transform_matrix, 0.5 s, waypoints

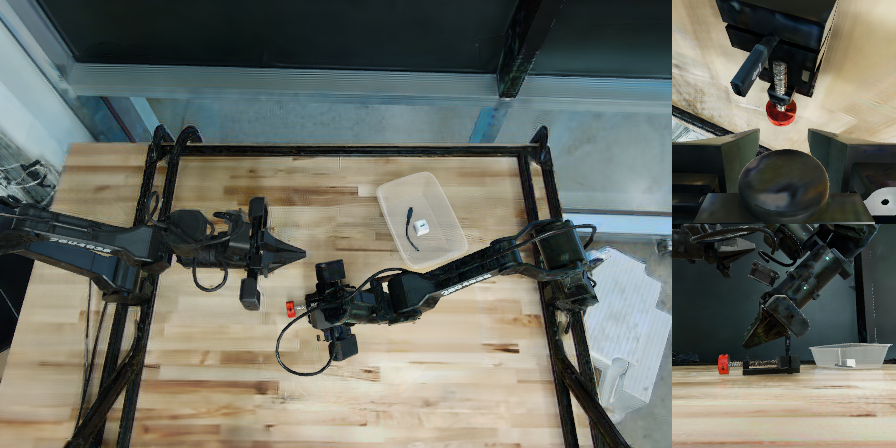R 528 48 64, 71 -14 -68, -18 91 -38, 42. Camera 467 297 1029, 1 -42 -91, -100 -2 -1
matrix: -0.677 -0.177 0.714 0.528 -0.391 0.909 -0.145 0.048 -0.624 -0.378 -0.684 0.064; gripper: 0.042

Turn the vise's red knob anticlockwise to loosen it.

matrix: -0.675 -0.168 0.718 0.570 -0.412 0.894 -0.178 0.038 -0.612 -0.416 -0.673 0.024; gripper: 0.043
